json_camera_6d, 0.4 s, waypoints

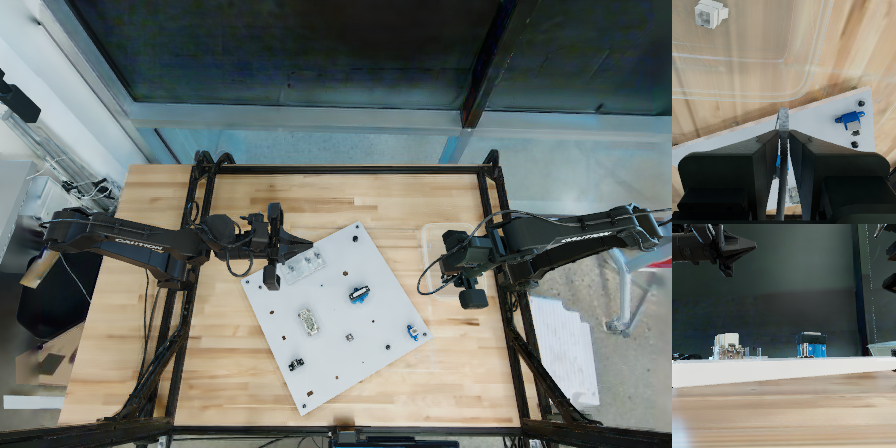R 272 136 926, -37 46 81, 12 88 -45, 8. Camera 1034, 0 -42 -91
{"arm": {"position": [0.272, 0.136, 0.926], "rotation": [0.921, 0.074, 0.383, 0.117, 0.885, -0.452], "gripper": 0.008}}

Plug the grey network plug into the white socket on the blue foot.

{"arm": {"position": [0.215, 0.222, 0.904], "rotation": [0.868, -0.157, 0.471, 0.392, 0.799, -0.456], "gripper": 0.000}}
